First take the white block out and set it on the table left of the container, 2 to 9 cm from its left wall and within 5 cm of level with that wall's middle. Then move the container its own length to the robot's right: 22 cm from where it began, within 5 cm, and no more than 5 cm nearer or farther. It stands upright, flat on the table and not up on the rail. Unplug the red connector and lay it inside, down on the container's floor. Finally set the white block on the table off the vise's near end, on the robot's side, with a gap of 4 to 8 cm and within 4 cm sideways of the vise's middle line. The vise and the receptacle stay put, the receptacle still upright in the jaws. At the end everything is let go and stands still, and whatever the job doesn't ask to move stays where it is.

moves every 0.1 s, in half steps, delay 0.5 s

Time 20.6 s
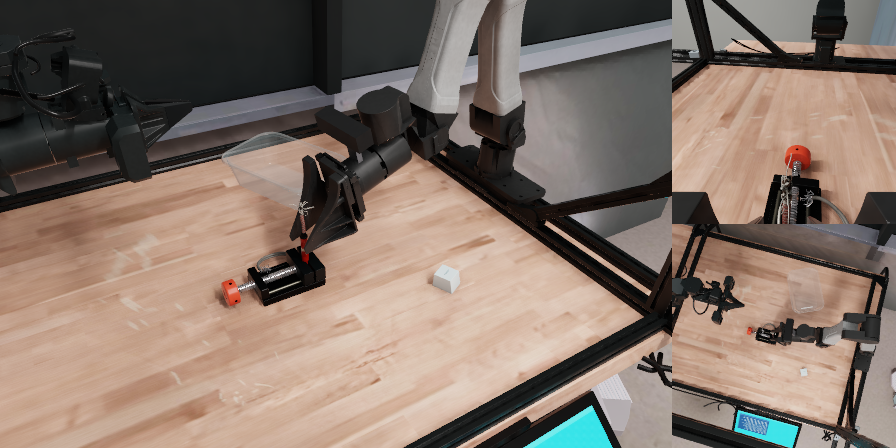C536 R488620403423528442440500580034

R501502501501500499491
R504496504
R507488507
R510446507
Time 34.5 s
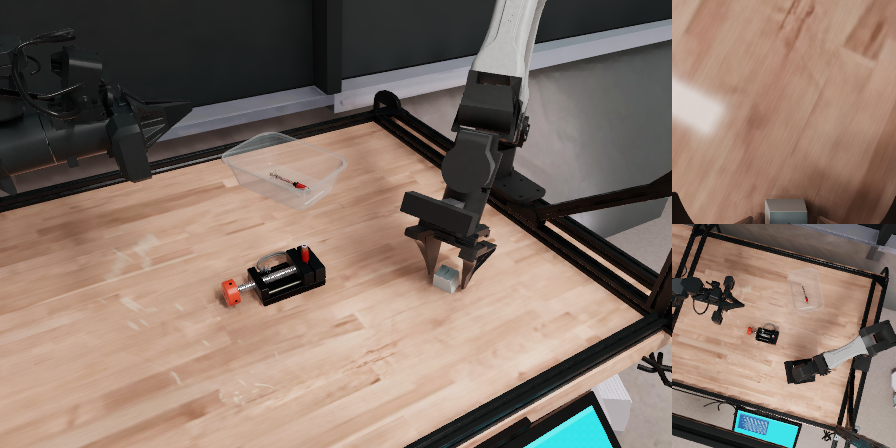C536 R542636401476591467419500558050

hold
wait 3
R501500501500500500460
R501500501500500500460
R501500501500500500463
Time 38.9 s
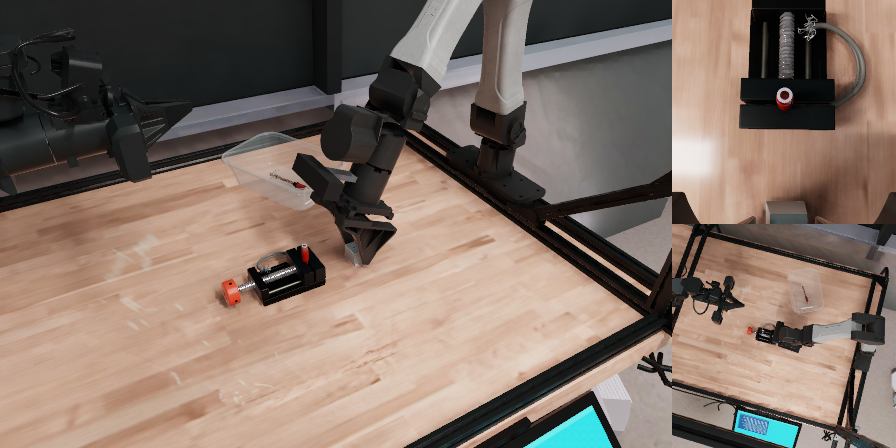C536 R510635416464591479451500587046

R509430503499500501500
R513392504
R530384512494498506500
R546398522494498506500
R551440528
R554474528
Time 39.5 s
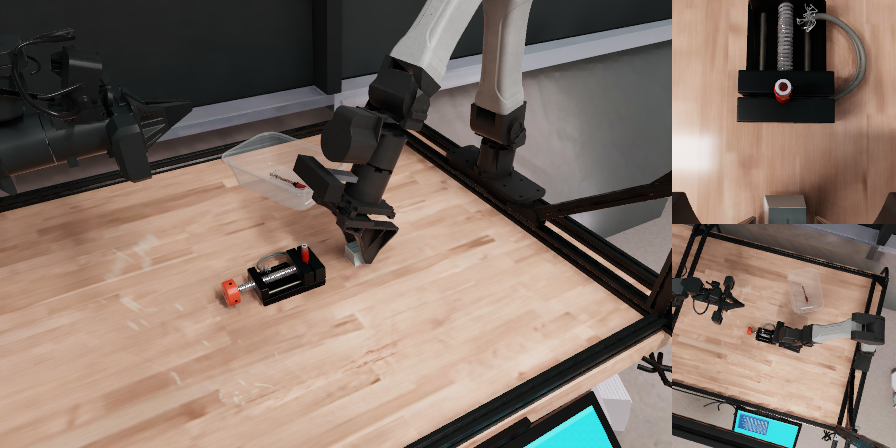C536 R511635417466592481451500587046

R541496521506500494500
R527500515504500496500
R513494507
R506492503
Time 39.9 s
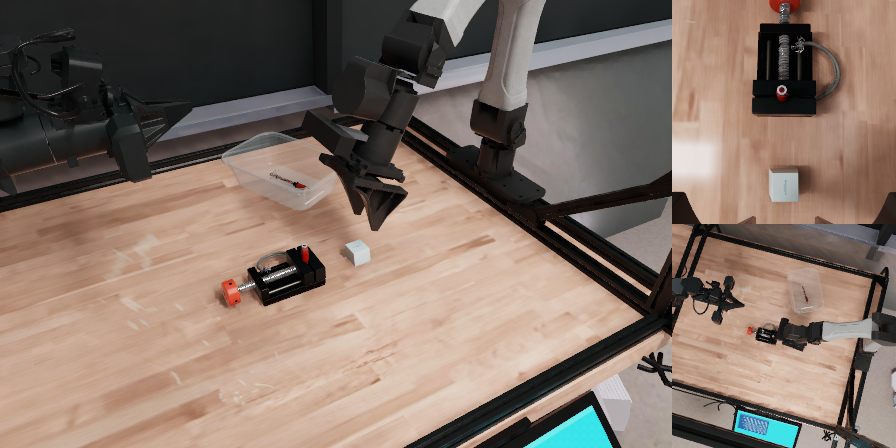C536 R513620419462590478451501587046

R506492503
R506492503
R504492501
R501494499
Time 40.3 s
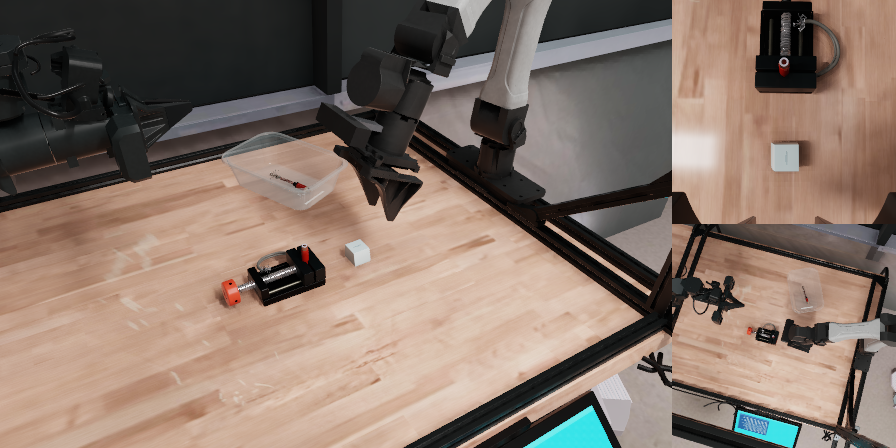C536 R518619421465591479451501587046

R500498500
hold
hold
hold
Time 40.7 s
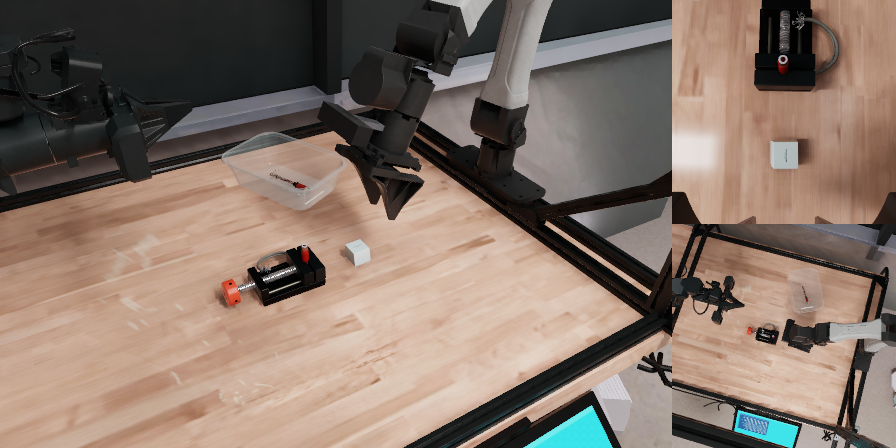C536 R519618422465591479451501587046

hold
hold
hold
hold
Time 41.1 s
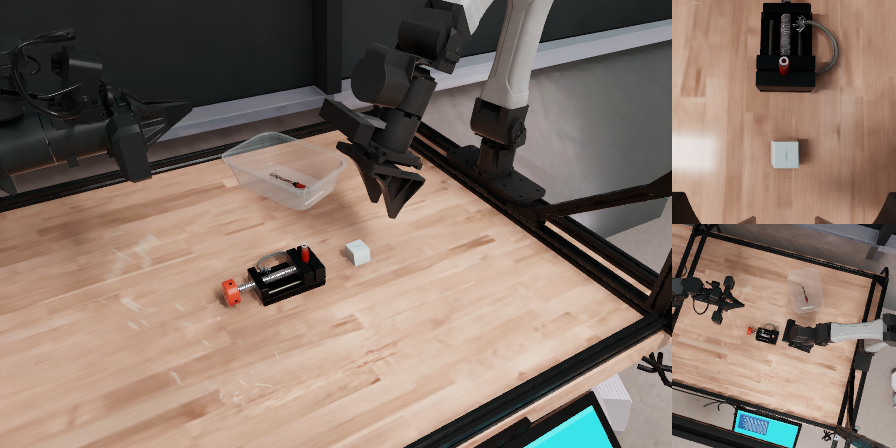C536 R519618422464591479451501587046

hold
hold
hold
hold
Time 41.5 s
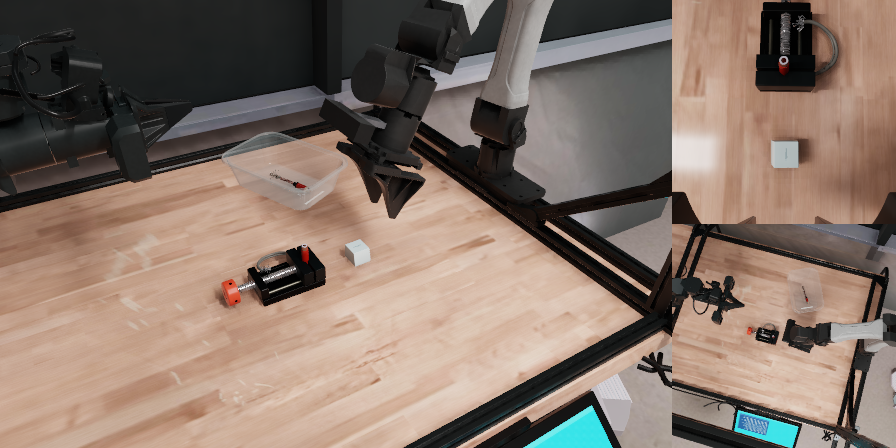C536 R519618422464591479451501587046

hold
hold
hold
hold
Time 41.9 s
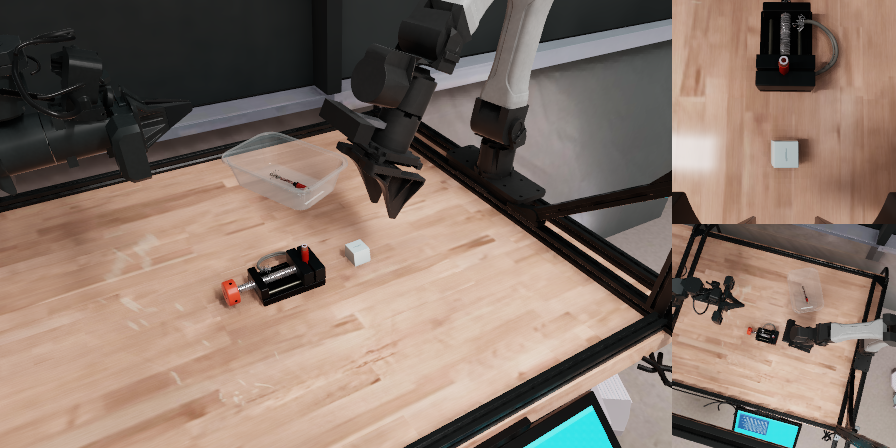C536 R519618422464591479451501587046

done
